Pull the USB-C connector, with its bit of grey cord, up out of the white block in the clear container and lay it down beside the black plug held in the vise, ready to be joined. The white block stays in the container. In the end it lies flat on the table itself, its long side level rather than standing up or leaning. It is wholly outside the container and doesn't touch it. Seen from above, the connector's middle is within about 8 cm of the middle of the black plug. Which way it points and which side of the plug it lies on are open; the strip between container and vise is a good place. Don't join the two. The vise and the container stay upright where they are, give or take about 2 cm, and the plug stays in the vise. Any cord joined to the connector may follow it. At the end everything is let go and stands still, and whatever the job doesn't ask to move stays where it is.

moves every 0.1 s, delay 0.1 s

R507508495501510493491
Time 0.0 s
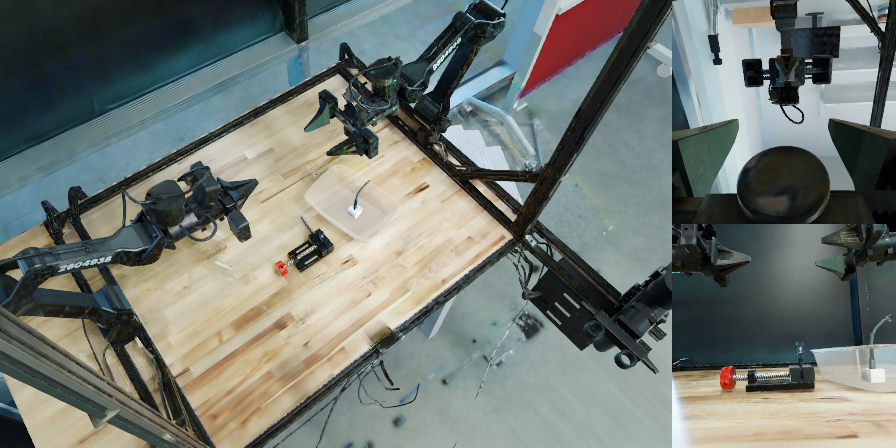C560 R490713426420504441559494419080

R515517491501520486491
R524524489501525483485
R529528488501525483490
R534533486502525483485
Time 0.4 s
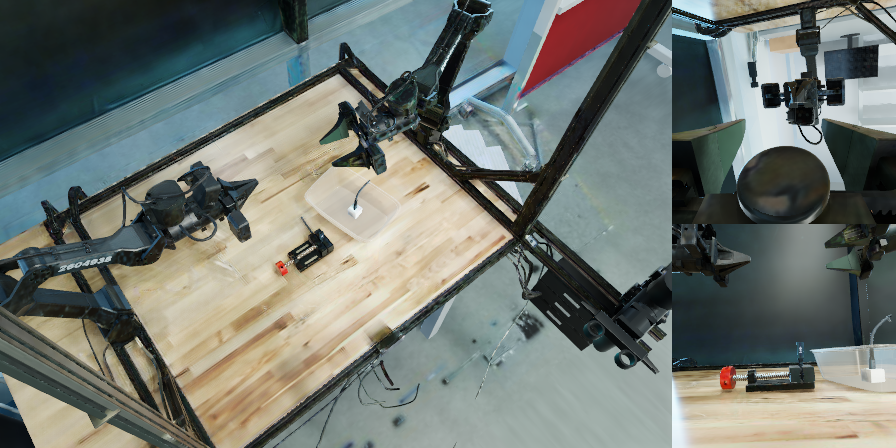C560 R497720422409520463536488407065

R535534486502525484490
R535538489502525484485
R534538491501525484490
R531541494501525484485
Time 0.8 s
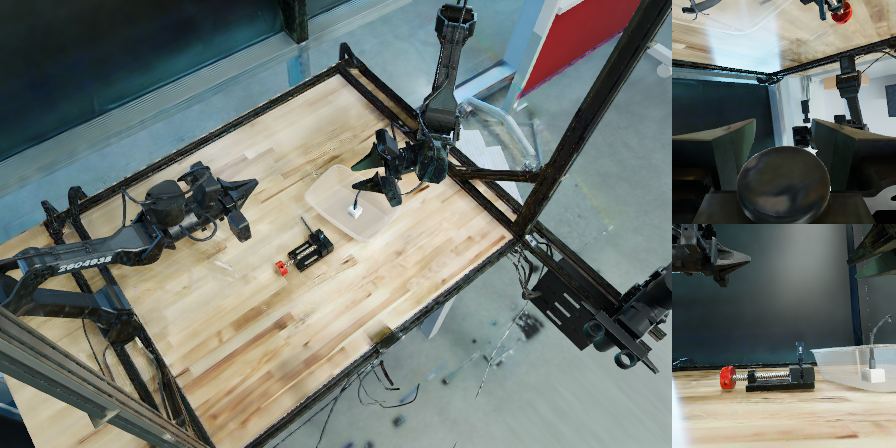C560 R511735417409542495499487401047

R527542497501525484490
R518543502501524483494
R511544506502524483500
R500540510502522484500
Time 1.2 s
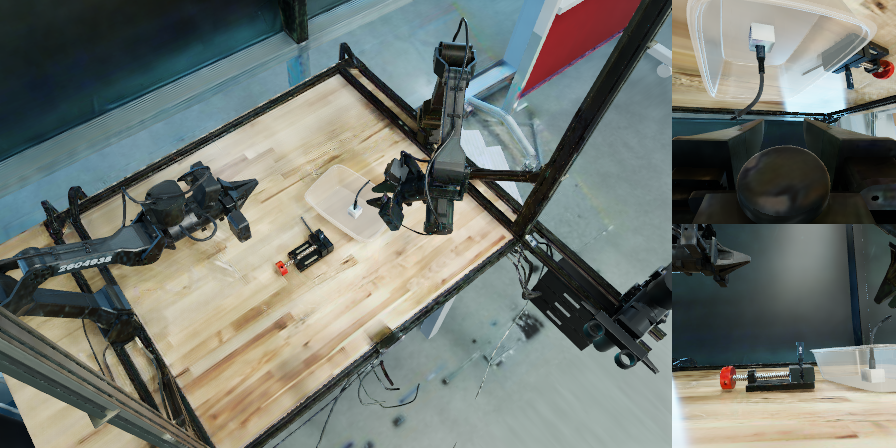C560 R521752416425561526462493408035

R494535513501520487500
R494519509500511493500
R498506502500503498500
hold
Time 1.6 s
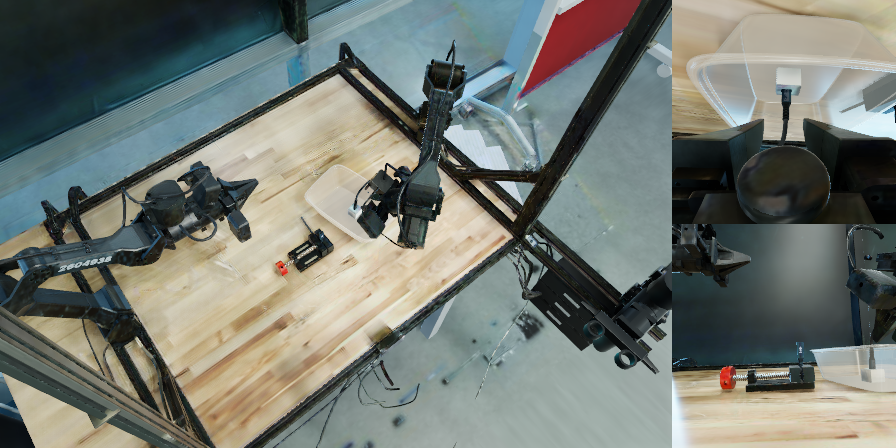C560 R519763420443571541442501418035

hold
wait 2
R492507506
R484516510
R481519511500500500494
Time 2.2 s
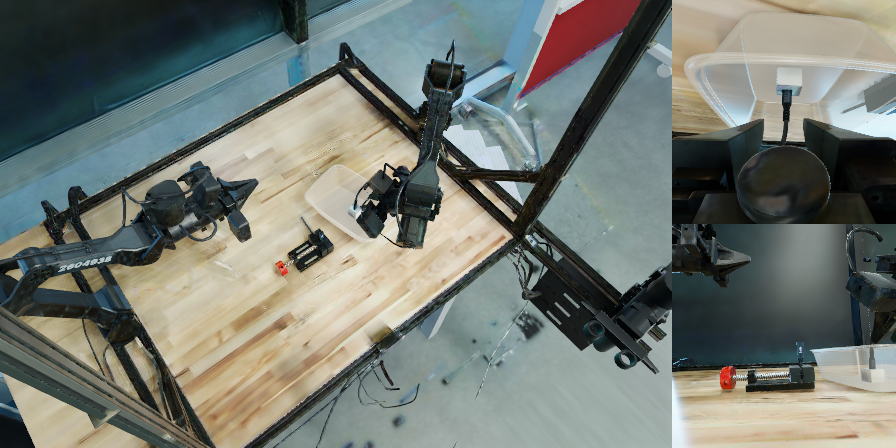C560 R518765422442570542443502418035

R484517509500500500494
R489512507500500500492
R493509506500500500495
R497504503500500500472
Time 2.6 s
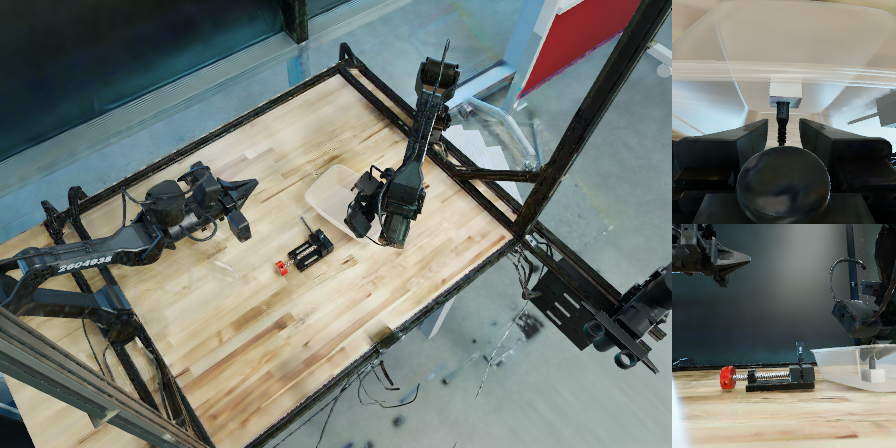C560 R512771425443571541443501418027

R499502501500500500475
R500500500500500500487
R500500500500500500491
R500500500500500500491
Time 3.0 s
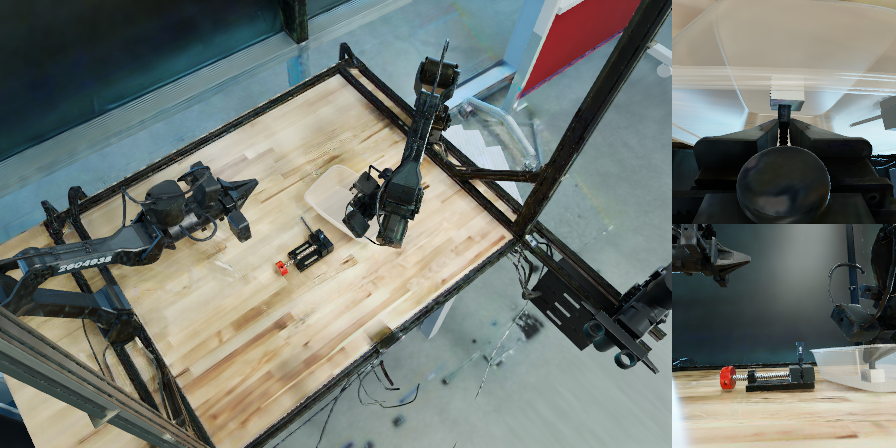C560 R511772425443571541442501418010

R500500500500500500491
R500495500
R501491500
R501484500
R500479499
R499477499496501495491
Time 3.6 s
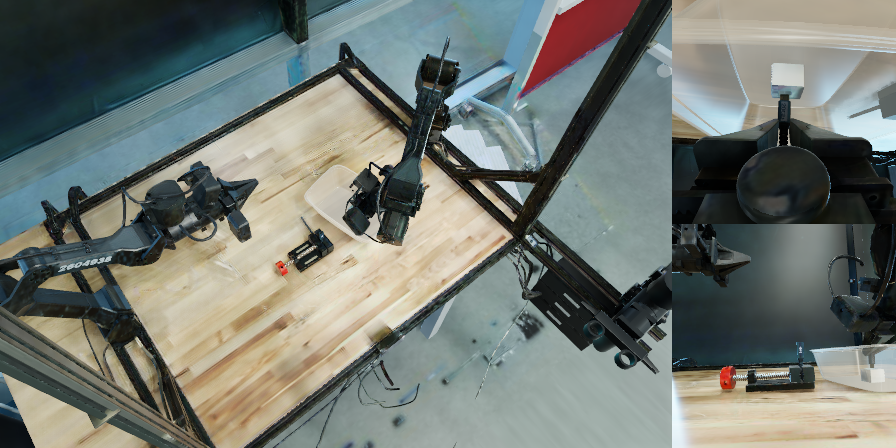C560 R511767425443571541443501418010

R497477499492502491491
R495480498489503489491
R494483496488504489491
R497491497493503493491
